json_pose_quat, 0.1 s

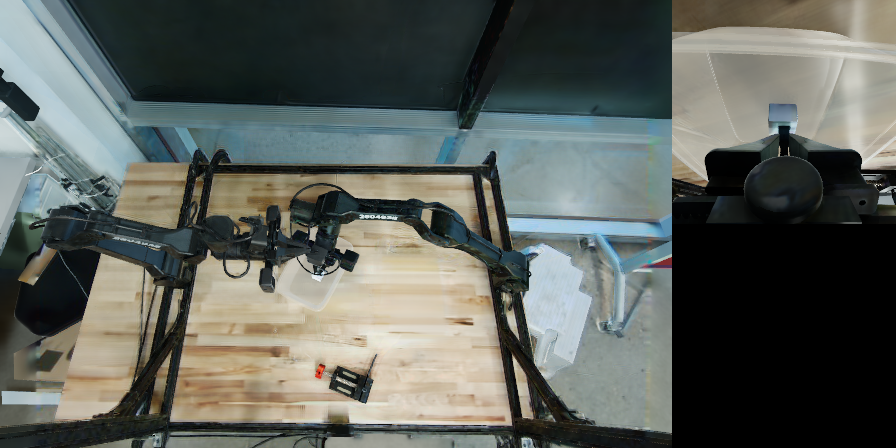R 521 -19 42, 21 51 -83, -93 38 0, 10. Camera 466 298 1039, 1 -42 -91, -100 -2 0
{"arm": {"position": [0.521, -0.019, 0.042], "rotation": [0.242, -0.534, 0.794, 0.161], "gripper": 0.010}}

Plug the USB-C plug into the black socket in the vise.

{"arm": {"position": [0.519, -0.017, 0.042], "gripper": 0.000}}
